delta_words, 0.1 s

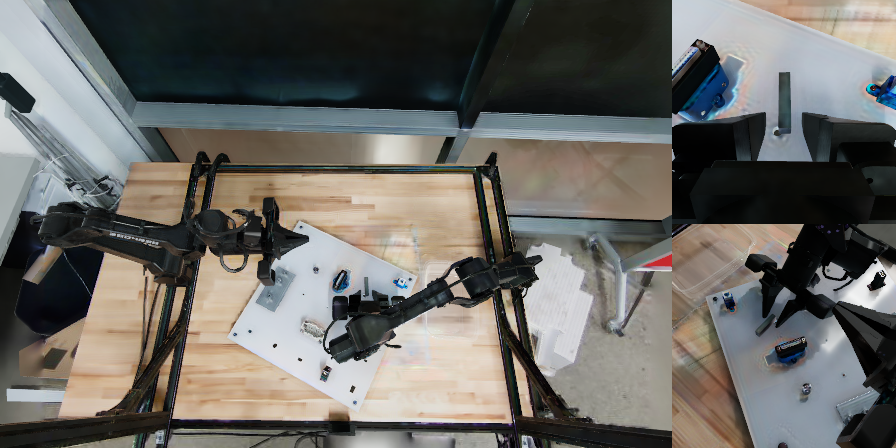R 80 993 252, -1 71 71, 100 1 1, 29. Camera 1037, 0 91 42, 100 0 0

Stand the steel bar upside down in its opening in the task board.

R up 1 tipnear 1 open 1
